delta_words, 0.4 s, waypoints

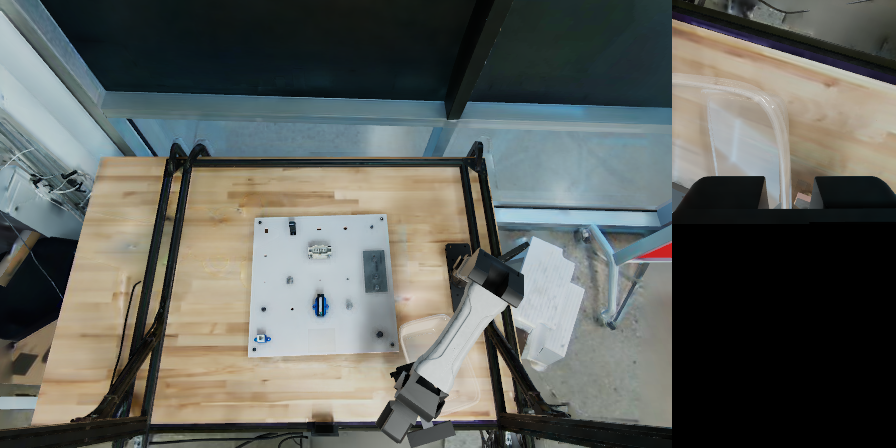R 188 977 59, 23 97 4, -94 23 -27, 5. Camera 1072, 1 92 40, 100 -1 0

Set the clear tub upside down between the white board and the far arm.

R right 2 up 18 away 12 tipaway 2 ccw 1 close 5
